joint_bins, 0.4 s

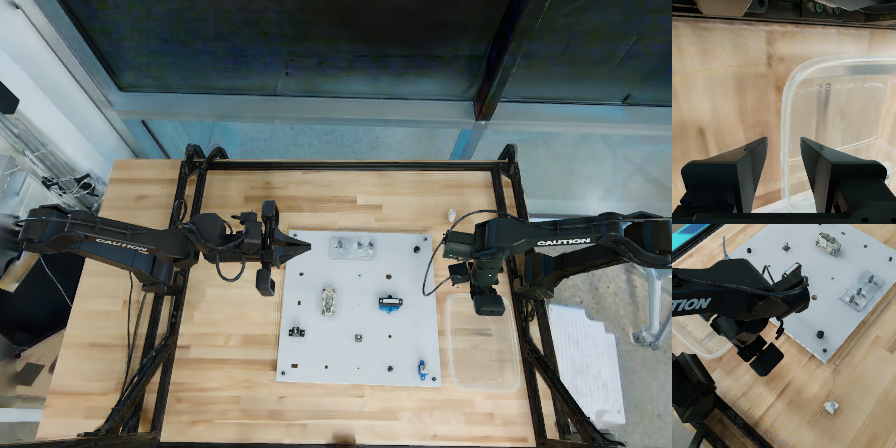R joints -12 68 31 -58 -22 -12, 141 36 44, -1 38 -92, 2 92 38, 32. Camera 469 298 1038, 2 -42 -91, -100 -2 -1

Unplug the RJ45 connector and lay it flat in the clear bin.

111 123 151 97 124 103 106
